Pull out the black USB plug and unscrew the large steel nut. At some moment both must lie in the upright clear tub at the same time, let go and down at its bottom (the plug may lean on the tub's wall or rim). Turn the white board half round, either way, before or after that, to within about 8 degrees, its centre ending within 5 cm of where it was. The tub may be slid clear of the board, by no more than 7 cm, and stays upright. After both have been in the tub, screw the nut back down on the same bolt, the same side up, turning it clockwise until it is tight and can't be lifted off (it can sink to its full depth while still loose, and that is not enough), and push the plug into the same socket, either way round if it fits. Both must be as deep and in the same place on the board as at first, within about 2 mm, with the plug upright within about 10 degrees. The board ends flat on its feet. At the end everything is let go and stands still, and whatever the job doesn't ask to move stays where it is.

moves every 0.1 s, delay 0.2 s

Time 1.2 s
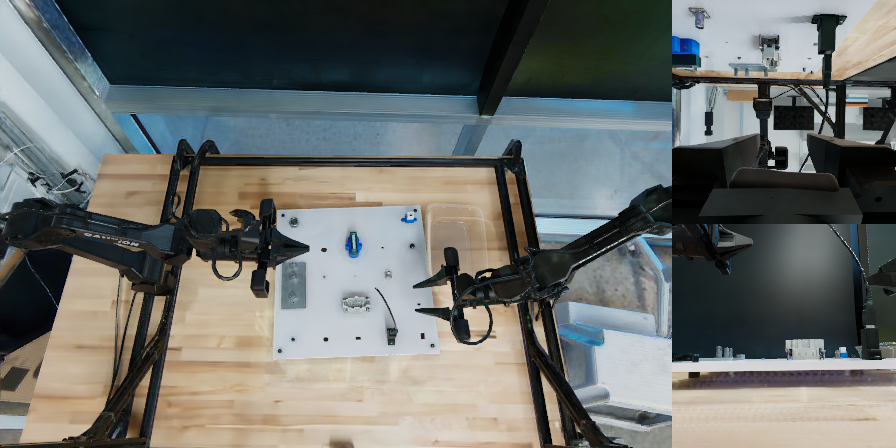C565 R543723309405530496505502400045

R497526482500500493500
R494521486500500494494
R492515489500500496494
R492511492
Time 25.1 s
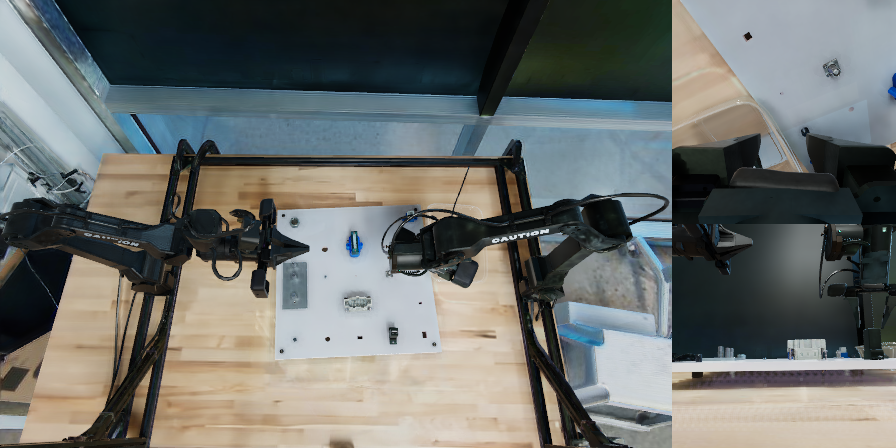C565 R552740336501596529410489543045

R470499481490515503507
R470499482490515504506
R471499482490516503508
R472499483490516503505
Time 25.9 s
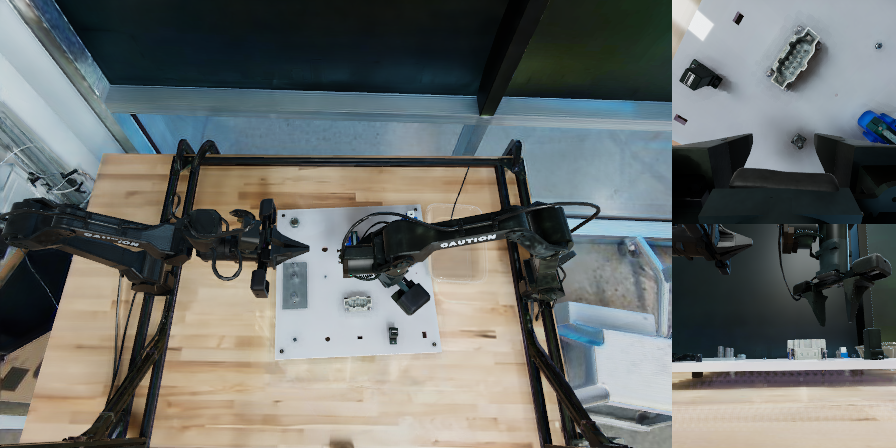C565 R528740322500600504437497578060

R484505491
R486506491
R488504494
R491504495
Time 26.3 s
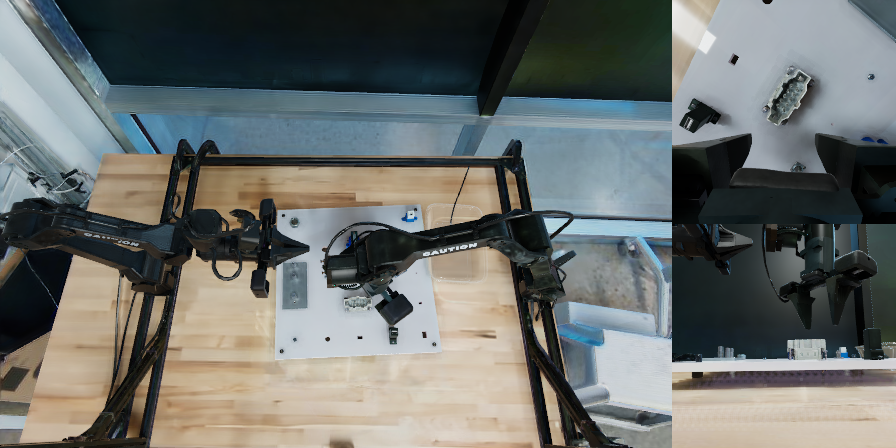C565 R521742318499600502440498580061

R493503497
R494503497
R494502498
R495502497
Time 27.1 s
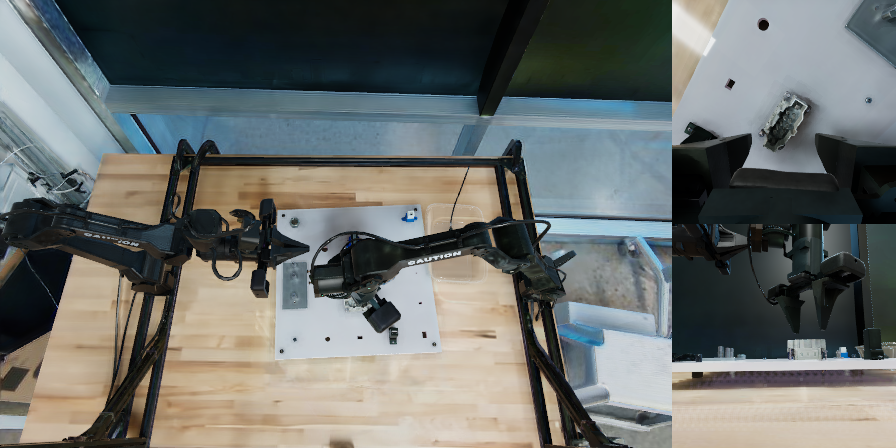C565 R515745314499600502440498580061

hold
hold
R499509501
R498515501
R499517501
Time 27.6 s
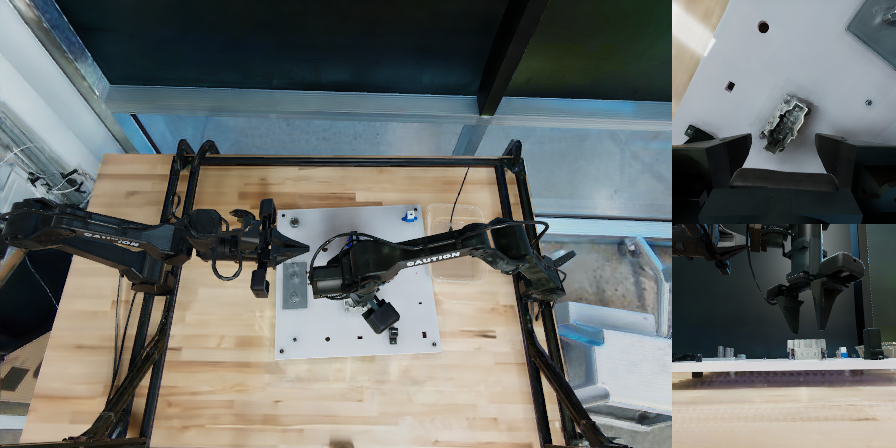C565 R515745314499600502440498580061

R500510500
R499507500
R499509501
R500509500
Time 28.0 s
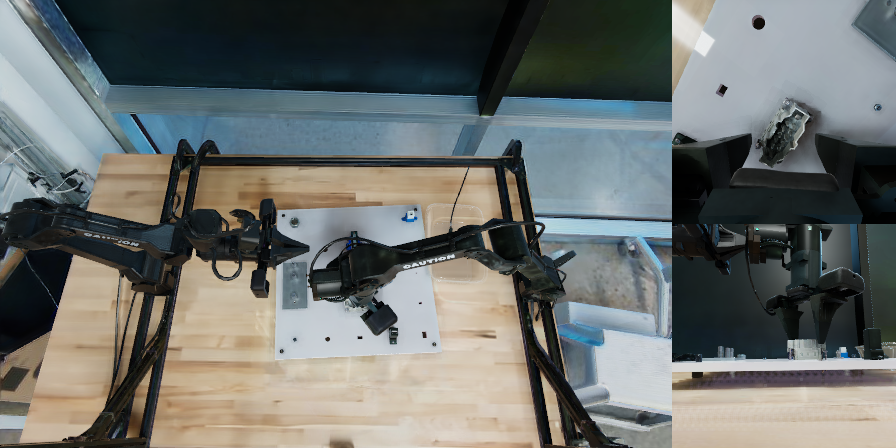C565 R514750314499600502440498580061

R500508500499500499500
R500506500
R500507500
R499506500
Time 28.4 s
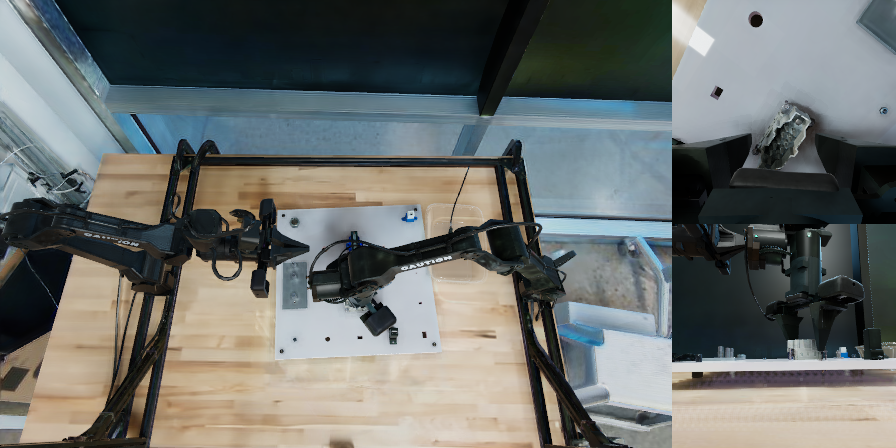C565 R514753314500600502440498580061

R500505500
R501503500500500500460
R500501499500500500460
R500501500500500500460
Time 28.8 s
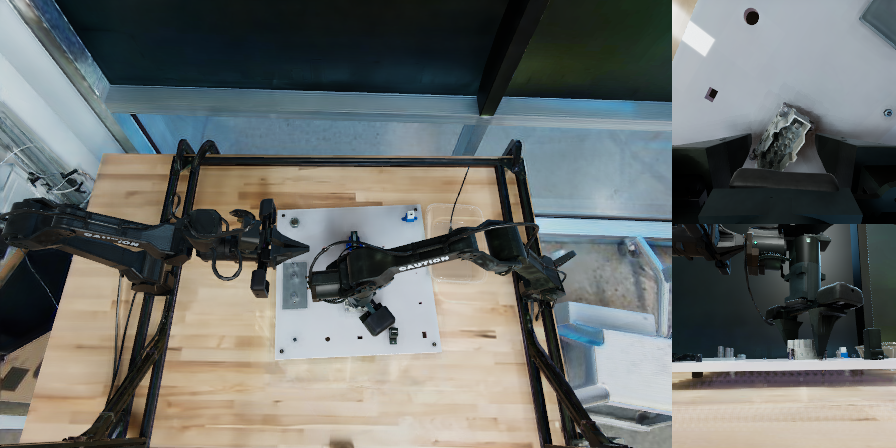C565 R514755314500600502441499580055

R500500500500500500460
R500500501500500500460
R499500500500500501460
hold
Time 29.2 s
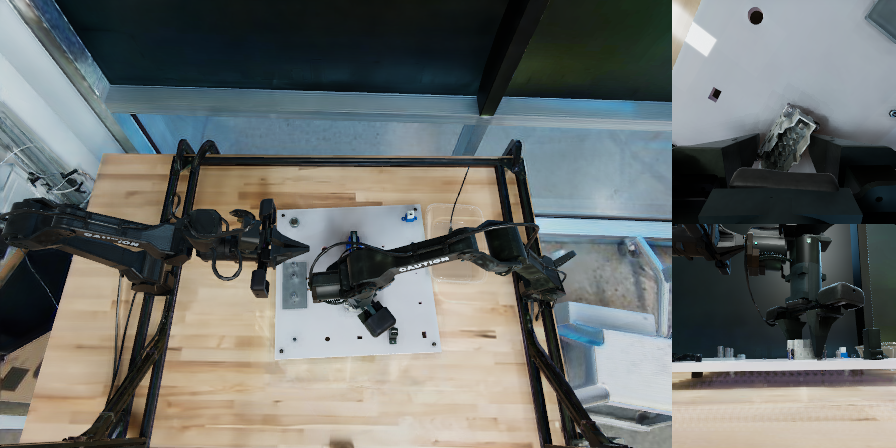C565 R514756314500600501441499581045

hold
hold
hold
R499498495500492500490
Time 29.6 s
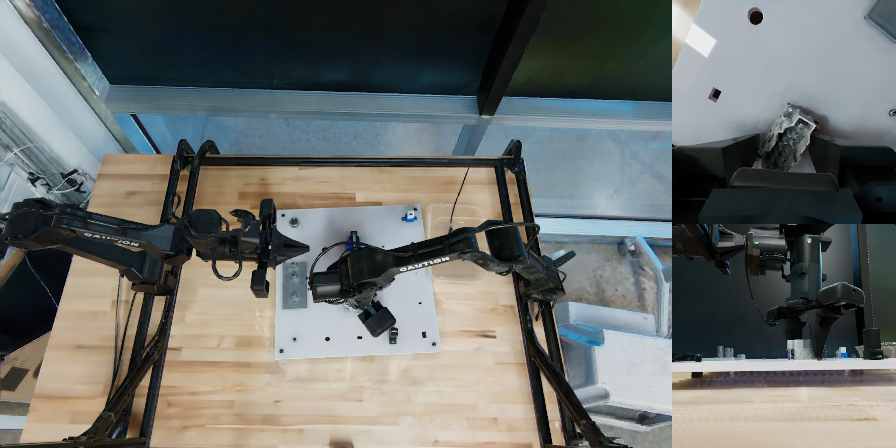C565 R514756314500600501441499581045

R497496489501484500490
R495496487501479500490
R495496485500478500490
R495497487500479500490
R495497489500480501490
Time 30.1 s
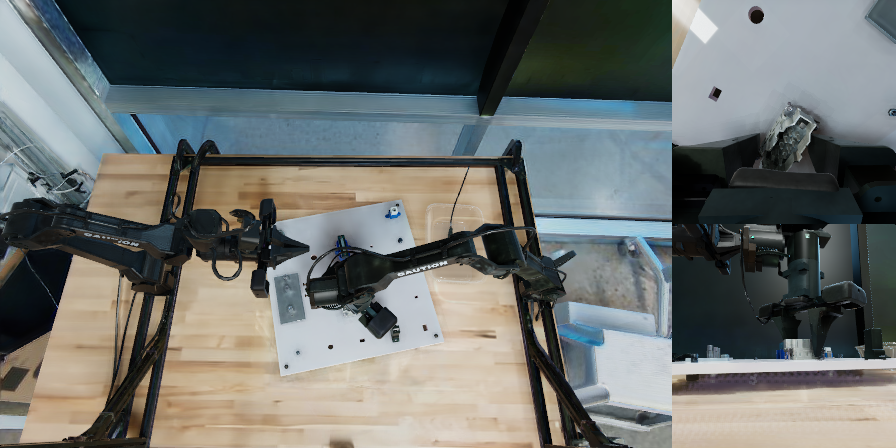C565 R513755311500600502426499568045

R495496491500480501490
R496497493500480500490
R496497494500481500490
R496496495500481501490
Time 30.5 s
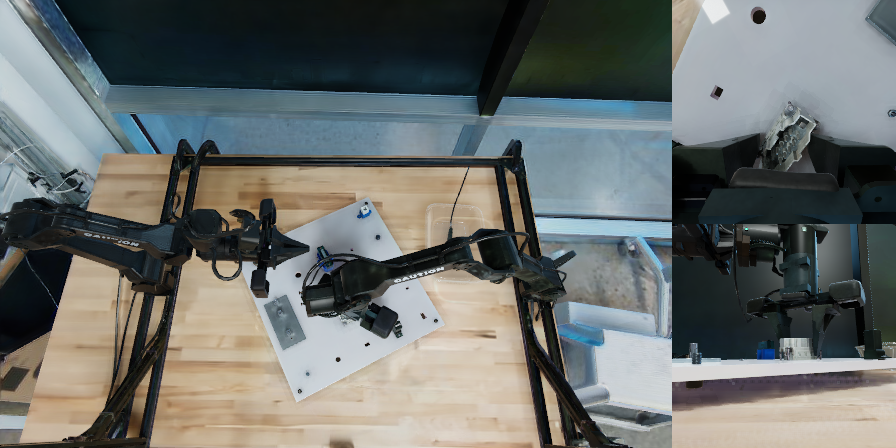C565 R511755308500600502411499546044

R496497495500480501490
R496496496500480501490
R497496499500481501490
R499497502500483500490
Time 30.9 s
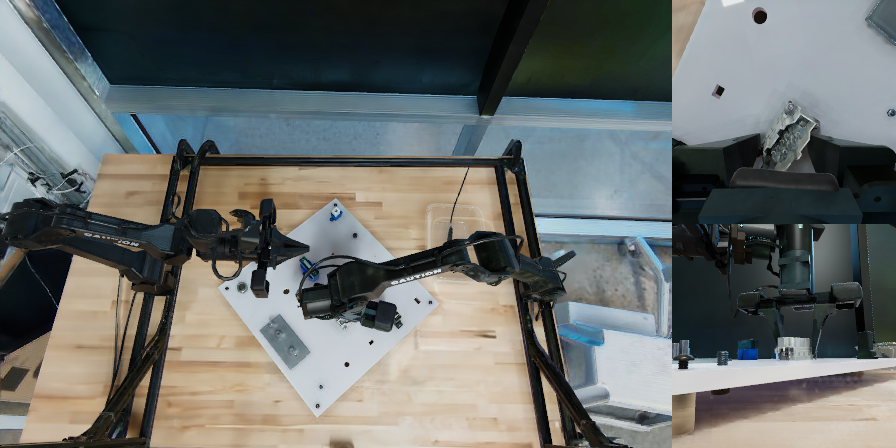C565 R510754307500600501402500522044

R500497503500488500490
R500497503500488501490
R500497504500487501490
R500497505500487500490
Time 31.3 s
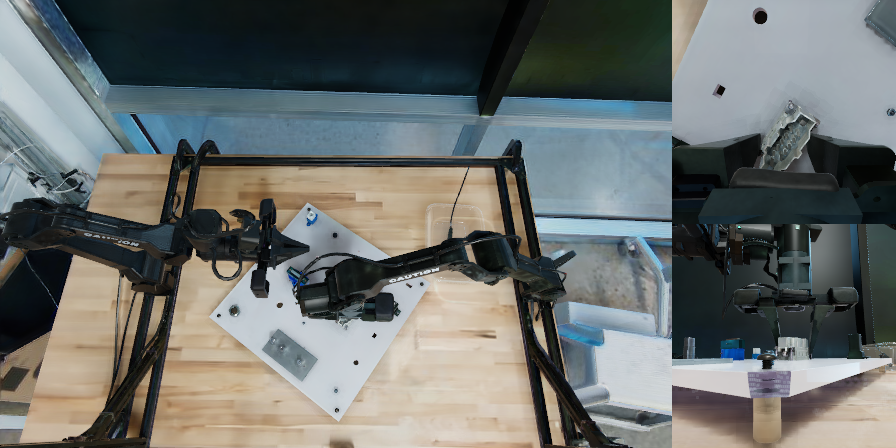C565 R509754308500600501400500501044

R499497502500492500514
R499497499500497500513
R500497498500499501512
hold
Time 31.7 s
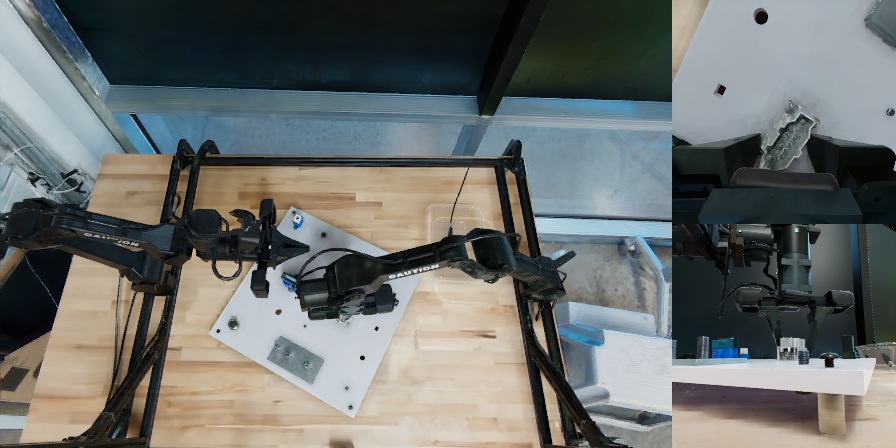C565 R509753309500600500401500487048

hold
hold
hold
hold
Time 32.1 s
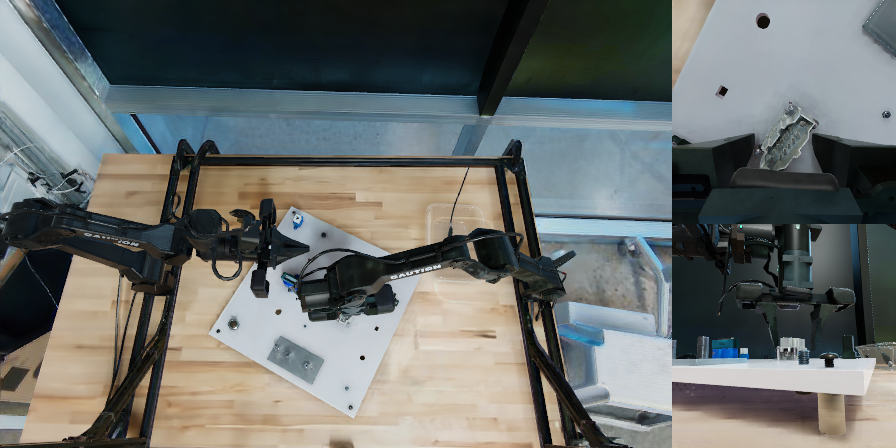C565 R509753309499600500401499487055

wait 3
R499502501508501500500
R498503502516502501500
R498504502520502502500
R499505503520502502500
R497505503520502502500
R498504503520502502500
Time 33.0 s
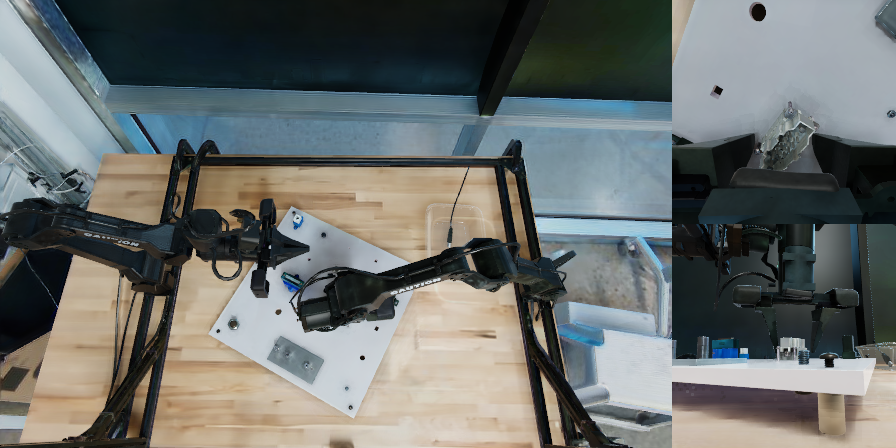C565 R509754309497598521401500487055

R498502502512502502500
R500500502504501501500
R499500501500500500460
R500501501500500500460
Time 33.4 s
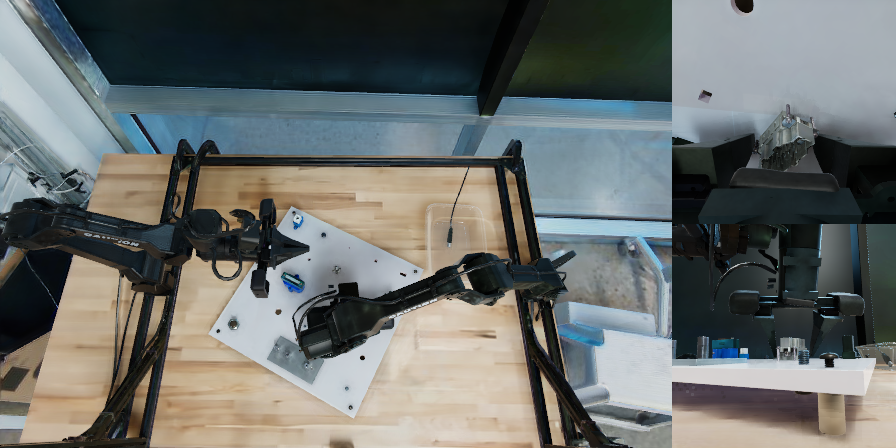C565 R509755310495591541401500489055

R499500500500500500460
R500501500500500500460
R499500500500500500460
R500499508501492500490
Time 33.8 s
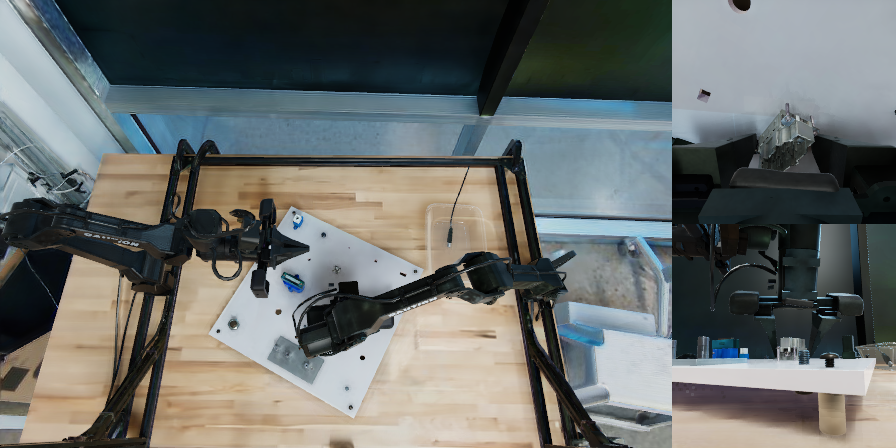C565 R508755310496591541400500490052

R501497515501484500490
R501498518501479500490
R500498519501478500460
R500499517501479500460
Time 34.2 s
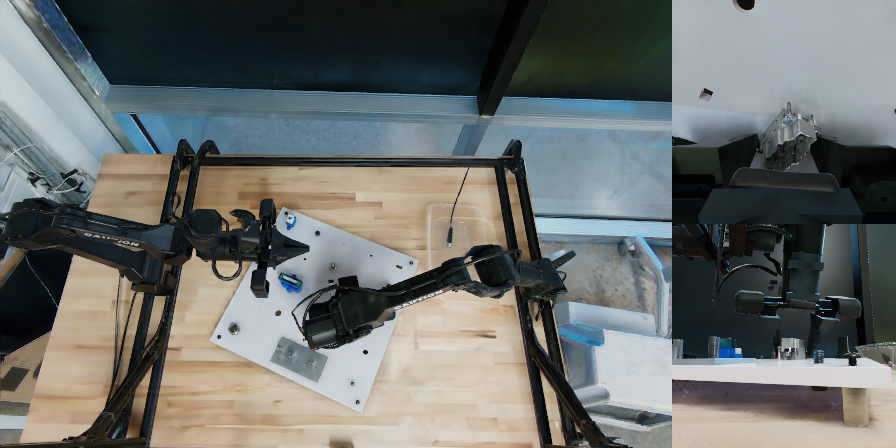C565 R508755314490591539402499478049

R499499518501480500460
R498498518501480500490
R498498518501480500490
R497499518501480500490
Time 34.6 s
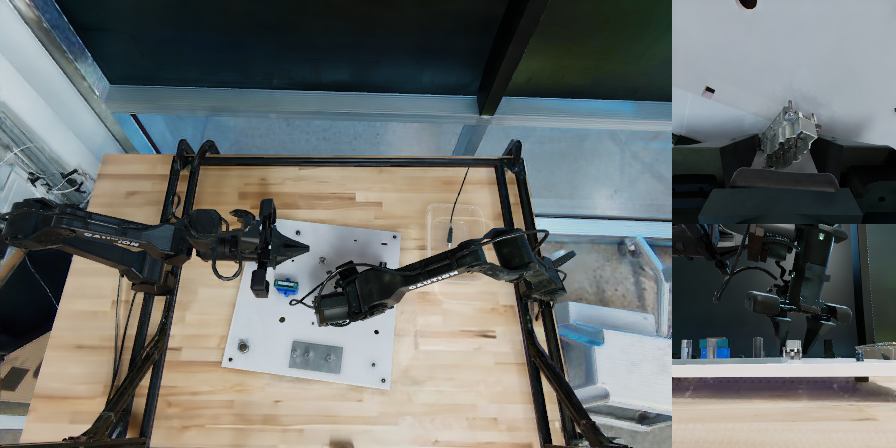C565 R509754321480591535412499452047

R496498517501480500490
R495498516501480500490
R495499516501480500490
R495499516501480500490
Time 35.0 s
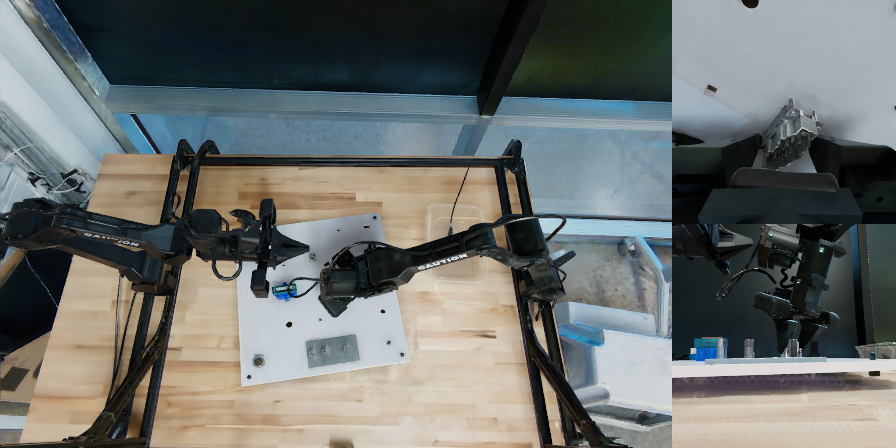C565 R507754329472592528428499431046

R494498516501480500490
R492498515501480500490
R492498514501480500490
R492498513501480500490
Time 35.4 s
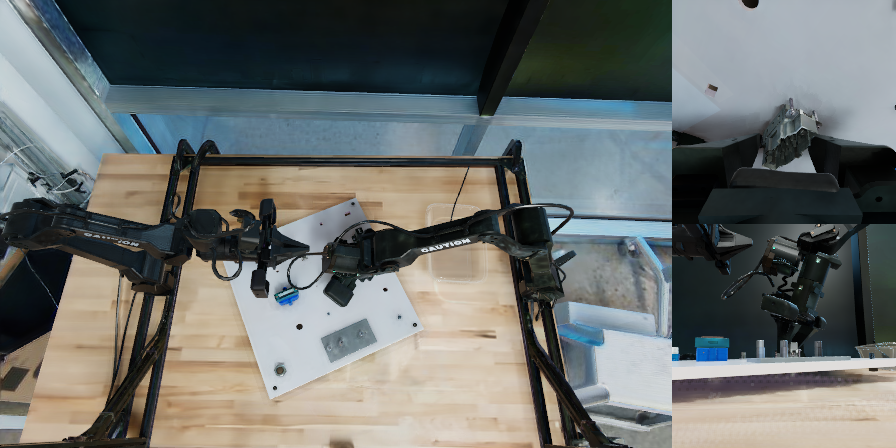C565 R506753335466592521446500416045

R492497512500480501460
R492497510501480501460
R492498511501480501460
R491497509500480501490
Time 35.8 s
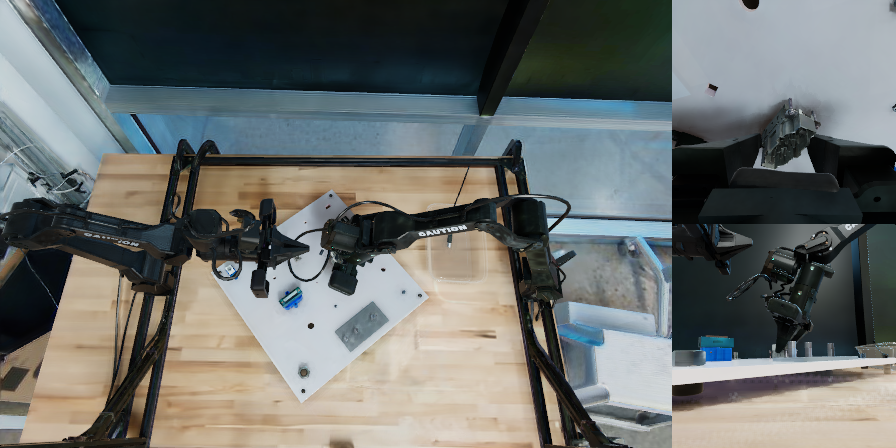C565 R503753341462592510473500404044

R493497508500480500490
R496498505500488500490
R497498503500488501490
R498497504501484501490
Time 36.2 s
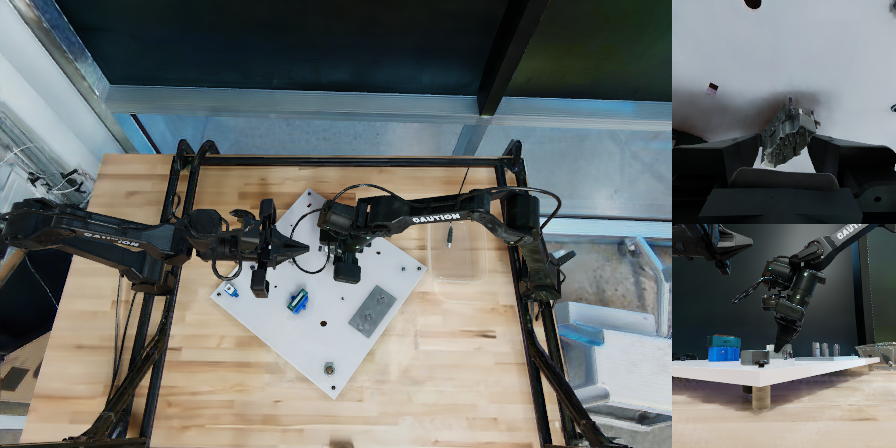C565 R500753345461592500498499400044

R497497502500488501490
R498498502500487501490
R497497503500484501490
R497497502500488501490
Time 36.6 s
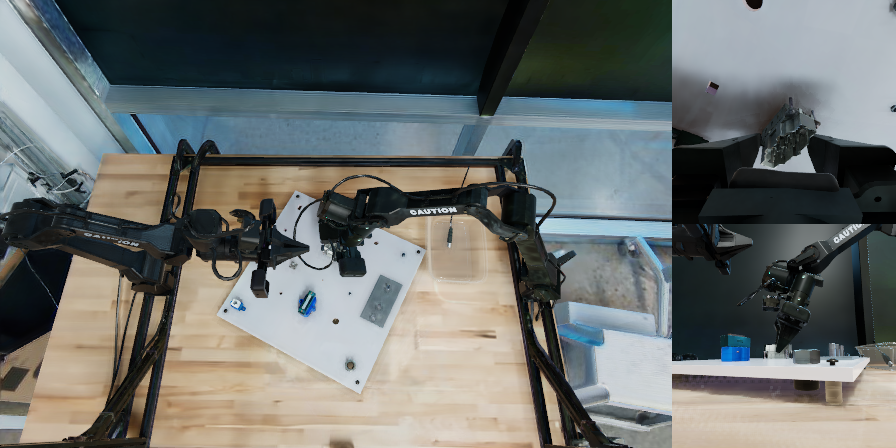C565 R500753347462592494514499401044

R499497501500487501490
R499497500500484501490
R500497502501481501490
R500497499501479501490
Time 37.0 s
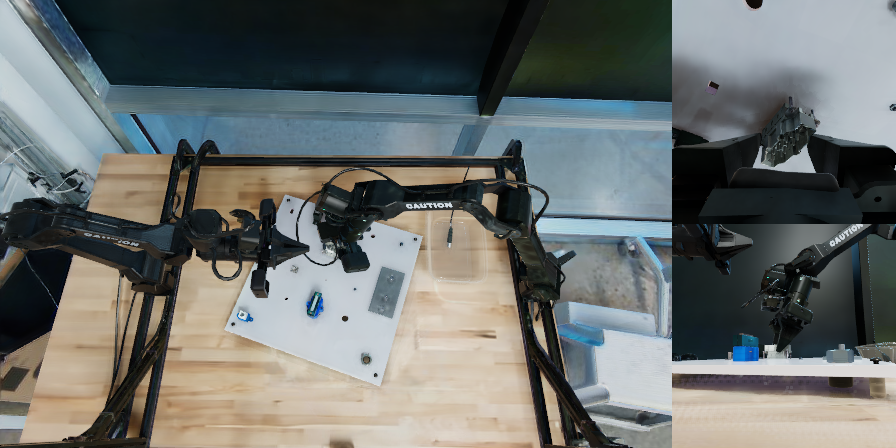C565 R500753348464592486531498405044

R500497499500480501490
R500497499500480501490
R500497498500488500514
R500497499500496501512
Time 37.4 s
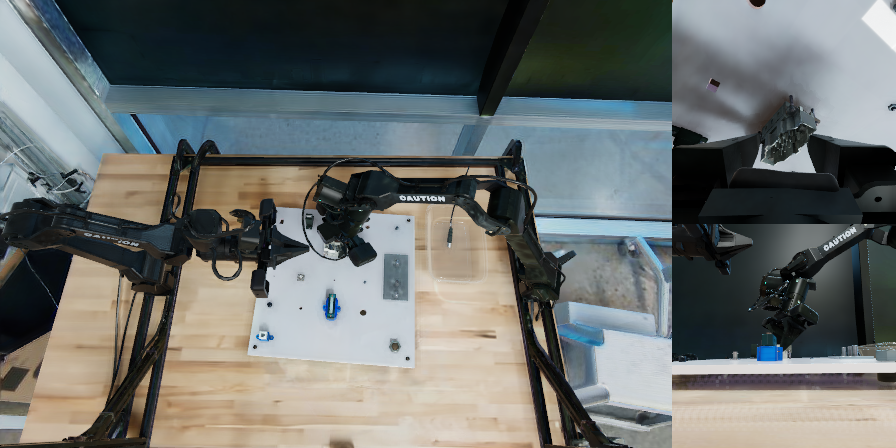C565 R500752348469592477556498417045

R499497499500499501510
hold
hold
hold
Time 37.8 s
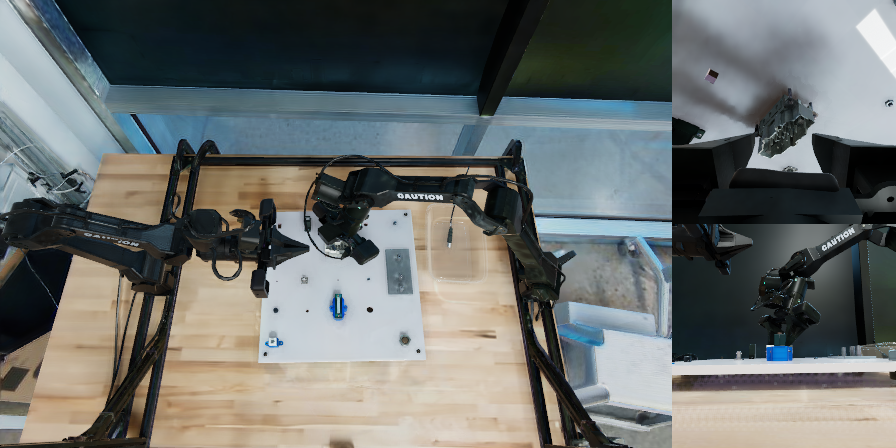C565 R500751347470592474563498422055

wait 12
R508487502499503499500
R516474502499505499500
R515477499499511498500
R512490494499516496500
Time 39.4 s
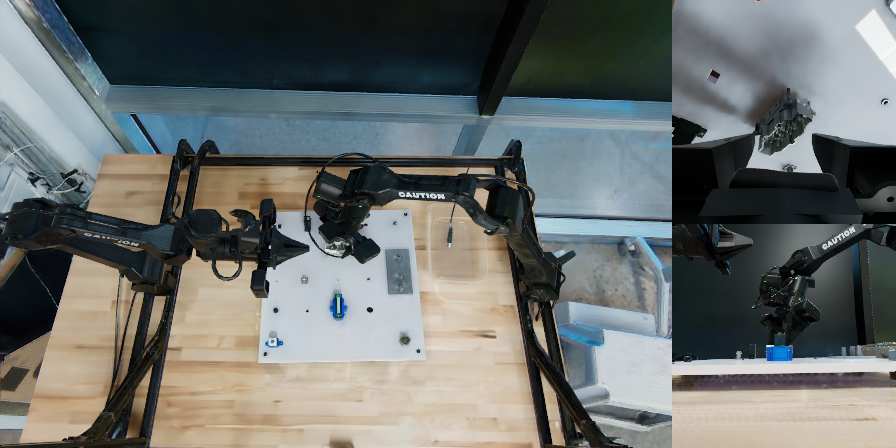C565 R502748348470592474562498421055

R511499491498519495500
R512499490498519496500
R512499489498519496496
R512499488499519495500
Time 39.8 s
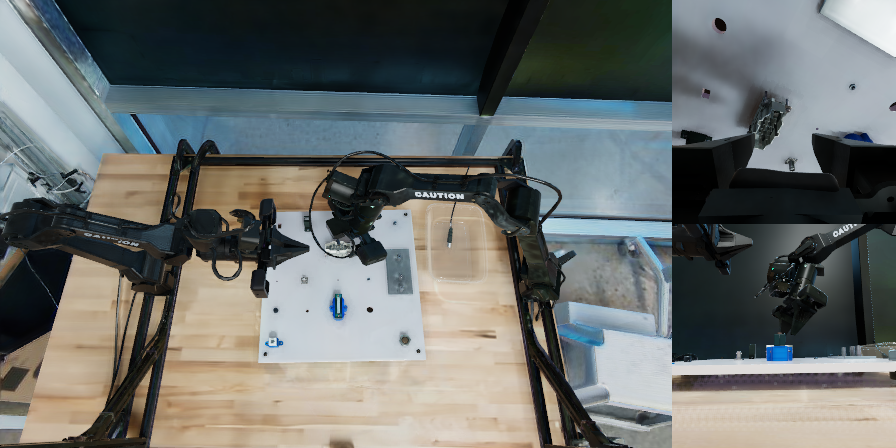C565 R507743346470593480543494410055

R513499489499519495500
R513499489498519496500
R513499489498519496500
R513500488498519495500
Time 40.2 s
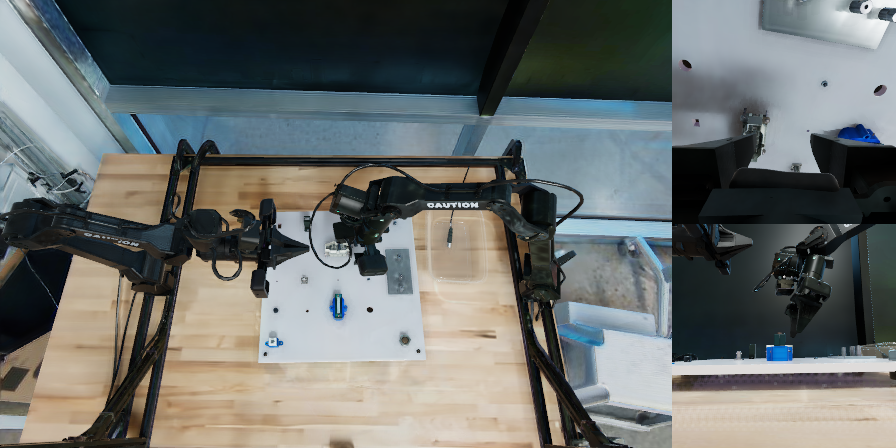C565 R512743341471595487517492402052

R512500488499519495495
R512499488499519496495
R512500487498519496495
R511500487498519496500
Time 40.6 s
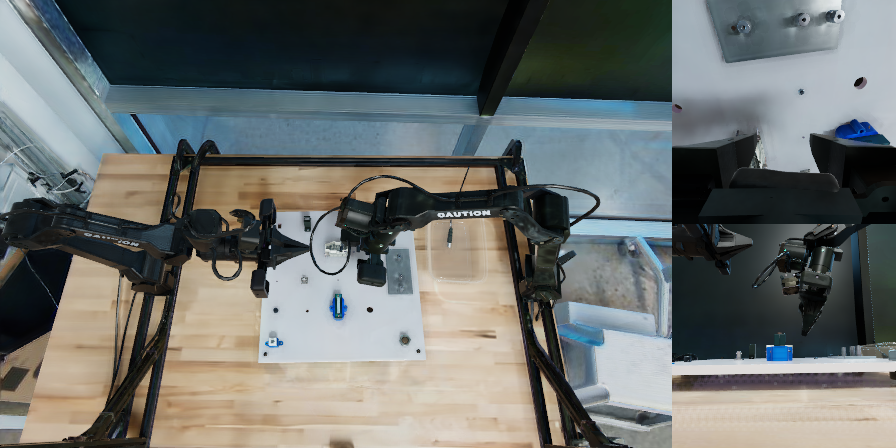C565 R517742337474596493490490401049

R511500487498519495500
R511499487498519495500
R510500487498519496500
R510500486498519497500
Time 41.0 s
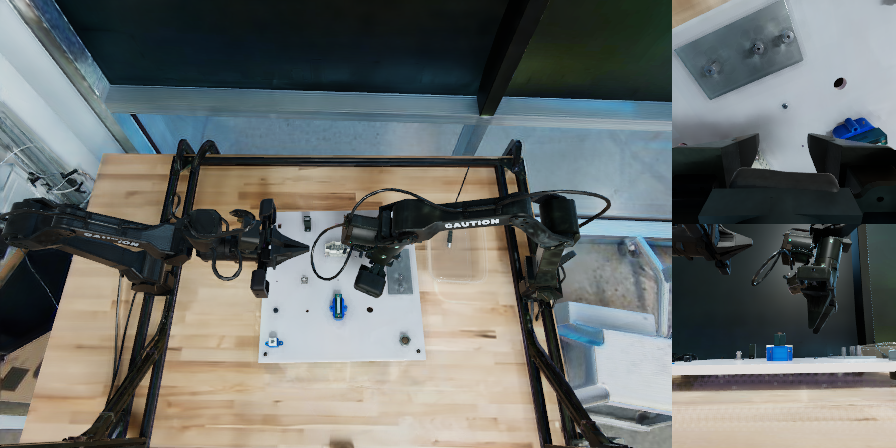C565 R521742332479598498464490407046

R510501485498519497500
R510501485497519497500
R510501486497519498500
R509501485498519498500
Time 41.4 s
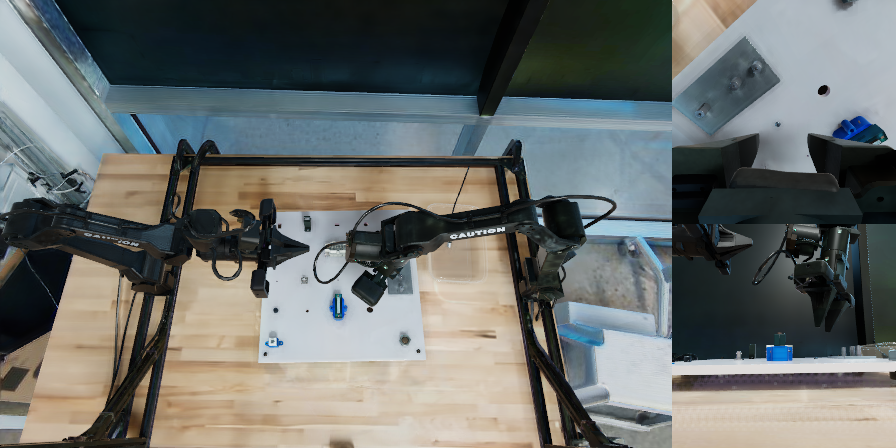C565 R525742326483599501440491420046

R509501485498520498500
R509501484497520498500
R508501483497519498500
R508501483497519498500
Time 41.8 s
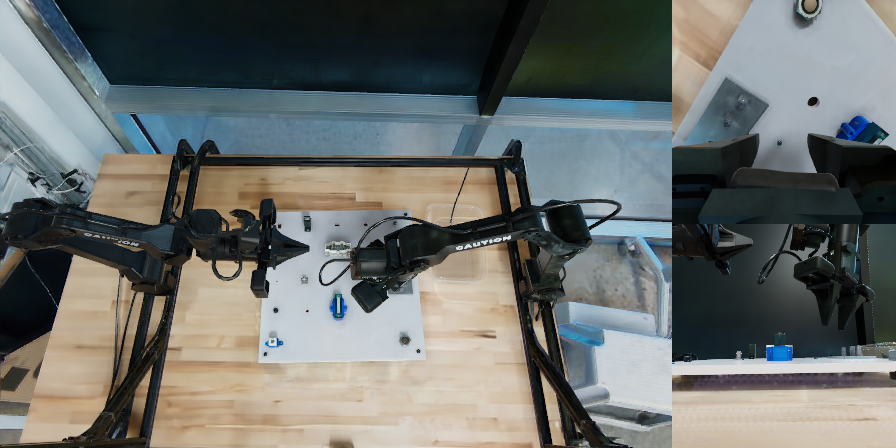C565 R529742320486599503421491440046

R508501484498519498495
R508501484498519497495
R508501484497519497500
R507501483497520498500
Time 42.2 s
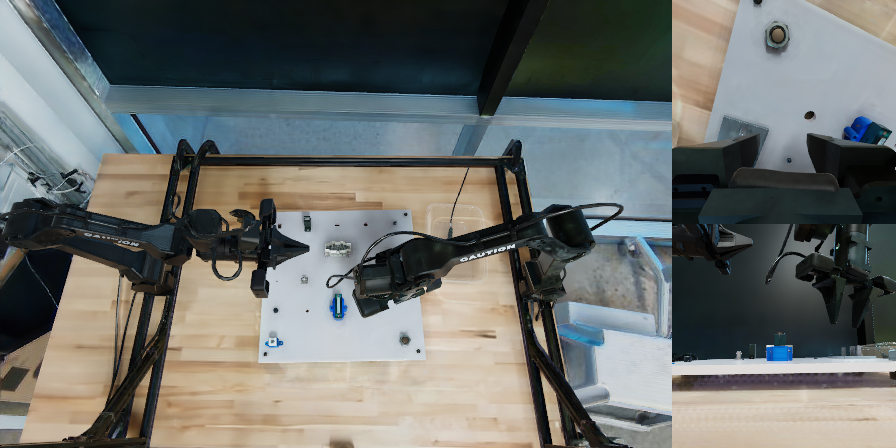C565 R532742314490599504407492463044

R507501483497520498500
R507501483497519498500
R507501483498519498500
R507502483498519498500
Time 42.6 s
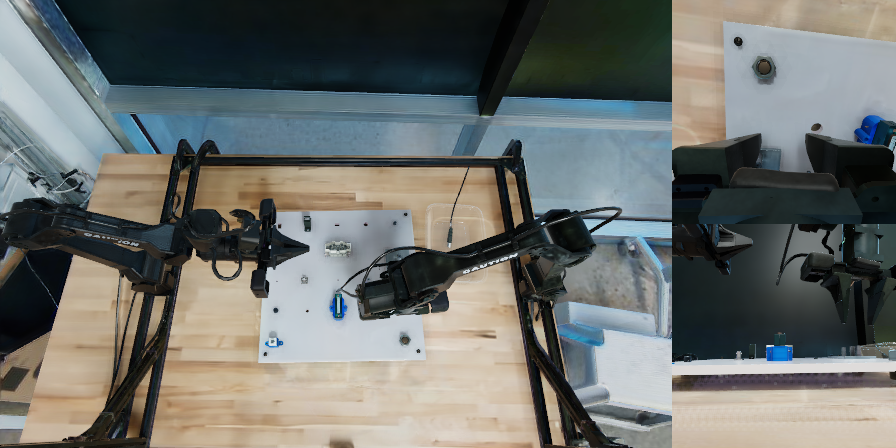C565 R535743308494600504401494490042

R507501483497519498500
R507501484497519498500
R507501483497520498500
R506501484498518498500
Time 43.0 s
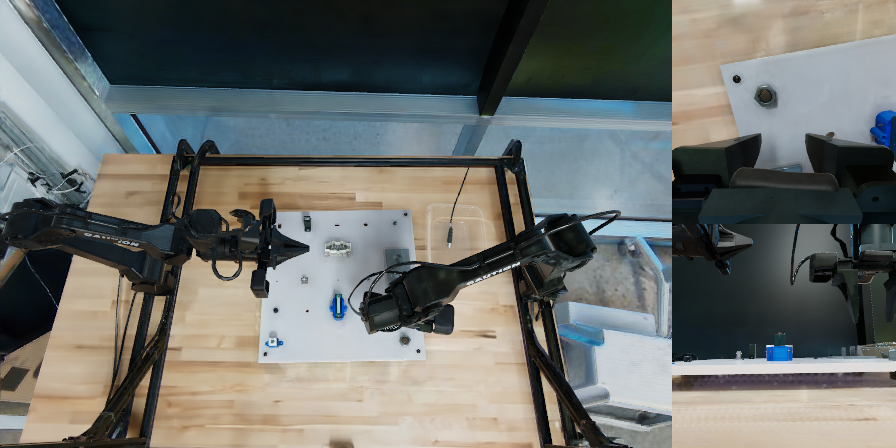C565 R538743301497600503401496516042

R504501490498511498500
R502504494499506499500
R501507496499504500500
R502507496500504500500
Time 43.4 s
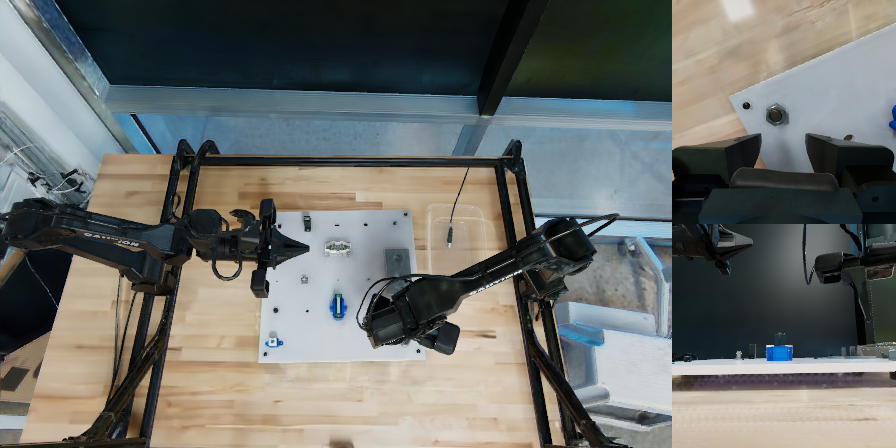C565 R540744296499600501407499536042

R502506497500504499500
R502506497
R501506498499503499500
R501506497499503500500
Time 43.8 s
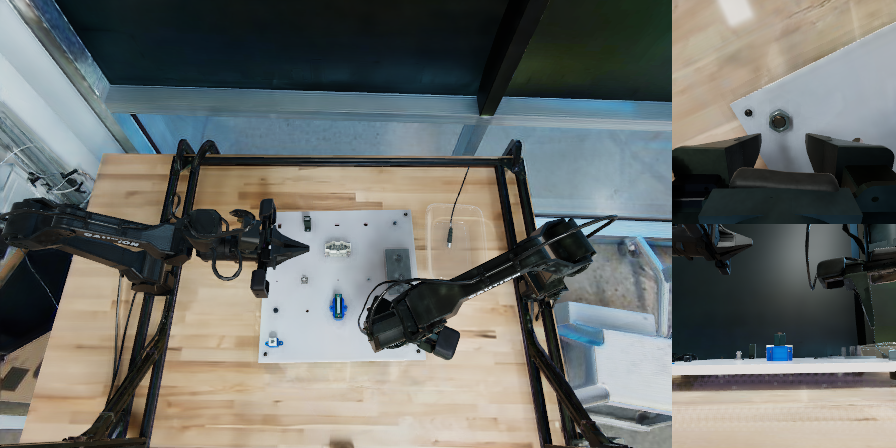C565 R541746295500600501409499541042

R501504498
R501502499
hold
hold
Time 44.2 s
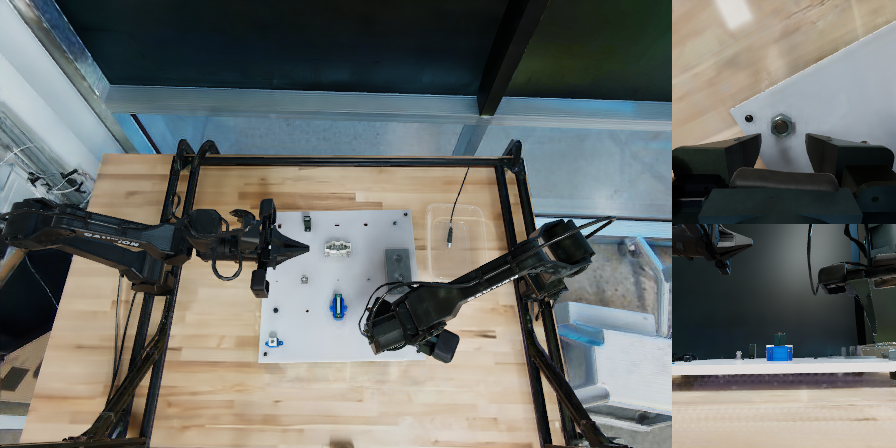C565 R541748294500600500410500543042

hold
R500507499
R500512499
R501513499
R501507500
R501506499
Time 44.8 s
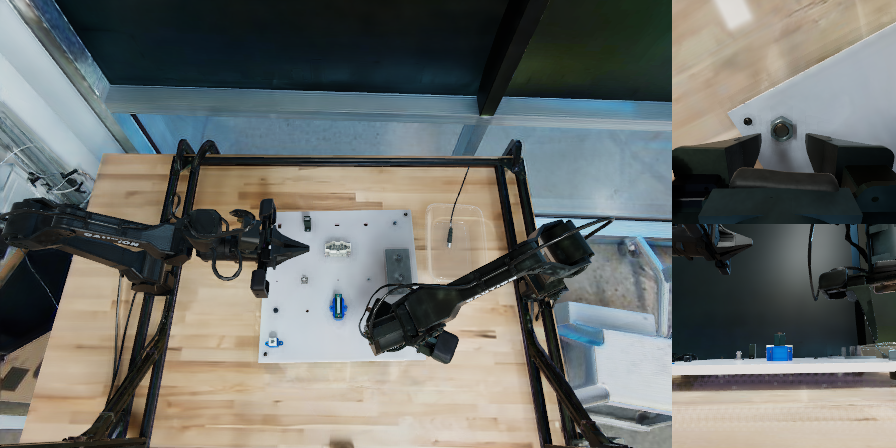C565 R541751294500600500410500543042

R501506499
R500507500
R500506500
R501507500
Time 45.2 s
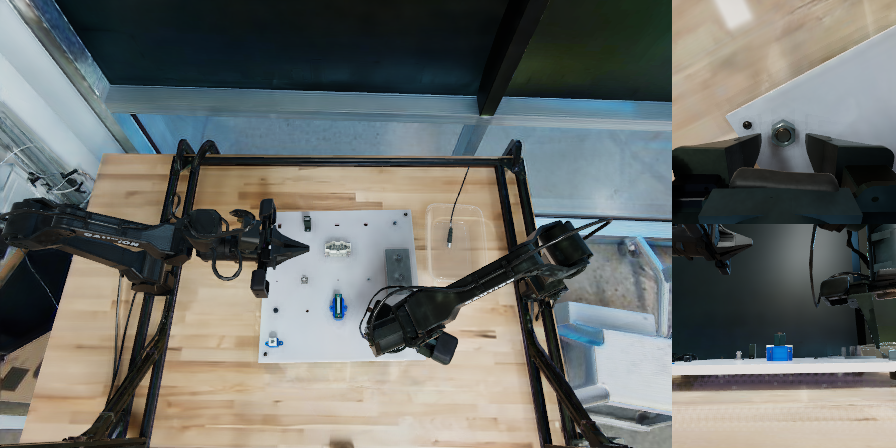C565 R541753294500600500410500543042

R501507499501500499500
R501505500
R500502500500500499460
R500501500500500500460
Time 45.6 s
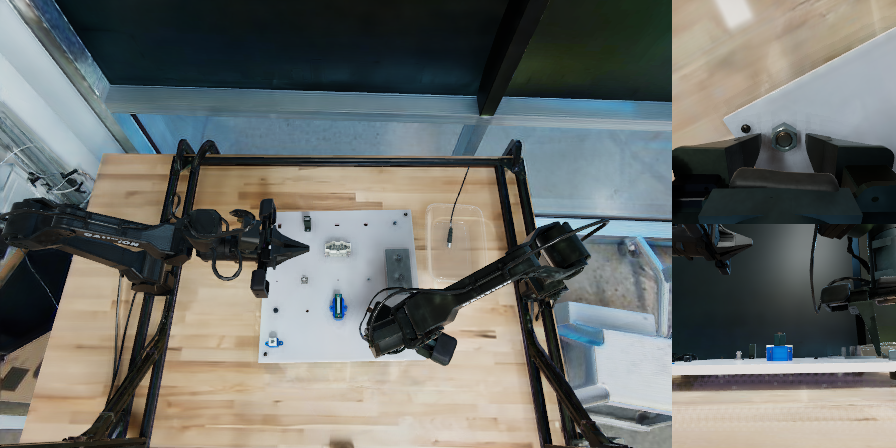C565 R542756294500600500410500543042

R499500500500500500470
R500500500500500500477
R500500499500500500477
R500501500500500500477
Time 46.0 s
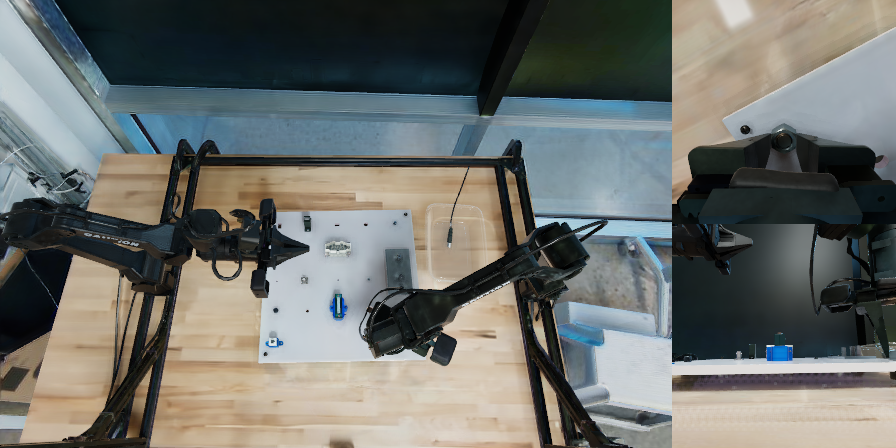C565 R541756294500600501410500543023

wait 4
R501500500501481500490
R501500500501461500490
R500500500501451501490
R500501500501451501490
R500500500501452500490
R500500500502452500490
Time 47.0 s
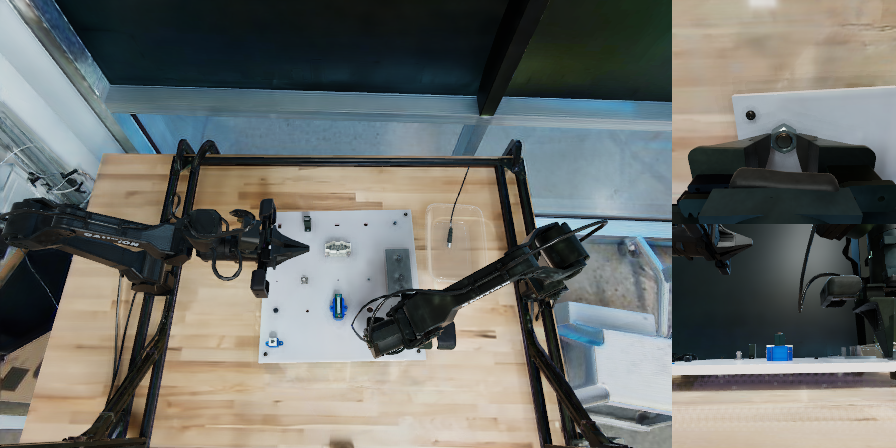C565 R541756294500600501400500494023

R500500500502451501490
R500500500501451501490
R500499500500471500490
R500499501500491500490
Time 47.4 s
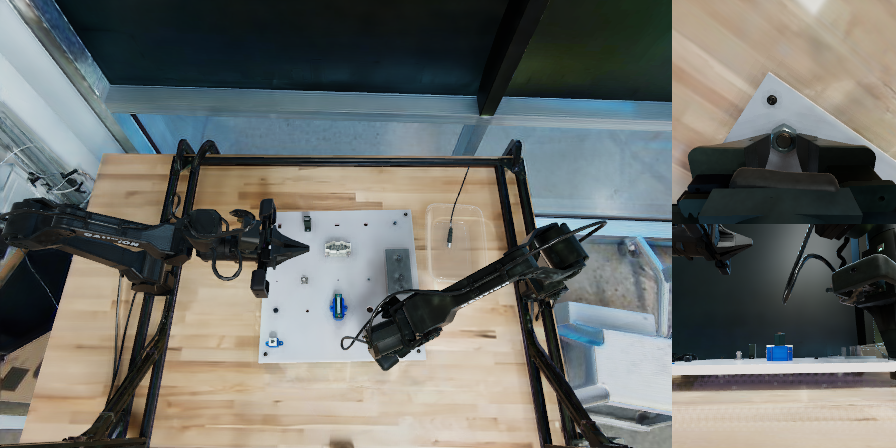C565 R541756294500600501426501433023

R500497500
R499495500
R499493500
R500492500
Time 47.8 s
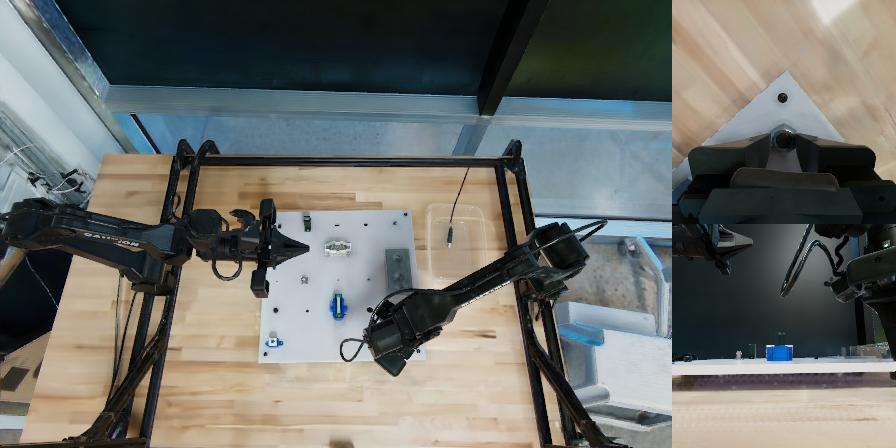C565 R541755294500600501438501422023

R500492500
R499492500
R499495500
R499498500
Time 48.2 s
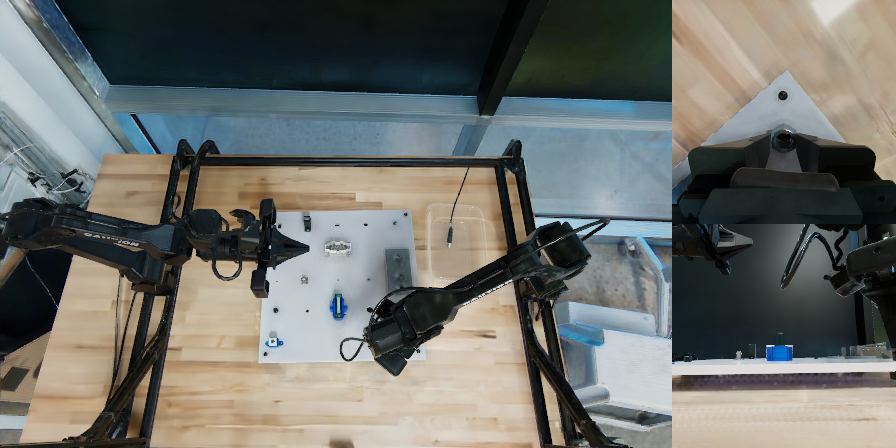C565 R541752294500600501438501422023

hold
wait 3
R510485513500507500490
R520471527500515500490
R523476533500520500490
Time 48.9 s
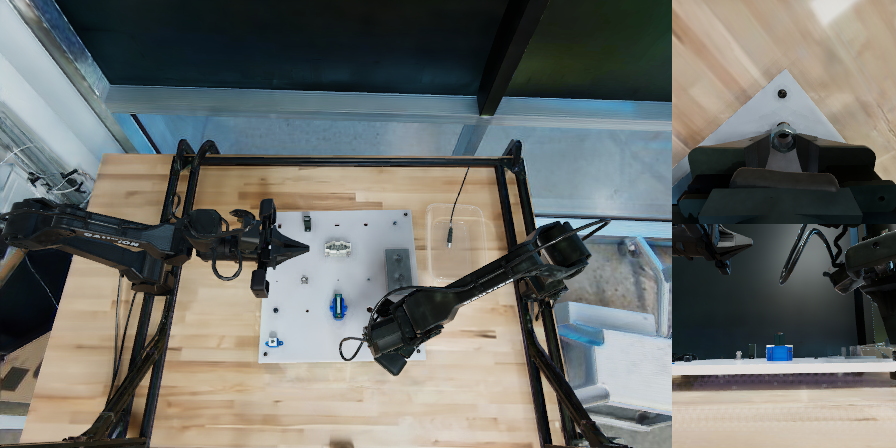C565 R541751294500600500438500422023

R522489531500520500490
R513497517500511500490
R513499518500510500490
R518500524500513500490
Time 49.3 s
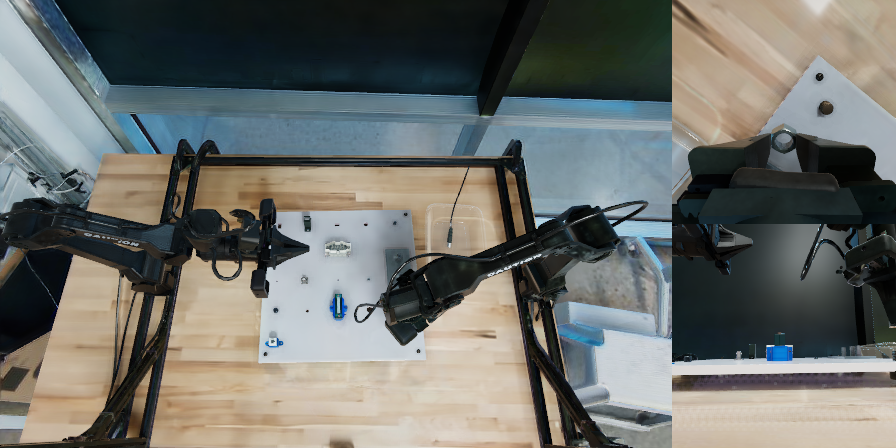C565 R550743306500600501420500440023

R517501523500512500490
R516500522500513500490
R518500526500515500490
R516500523500512500490
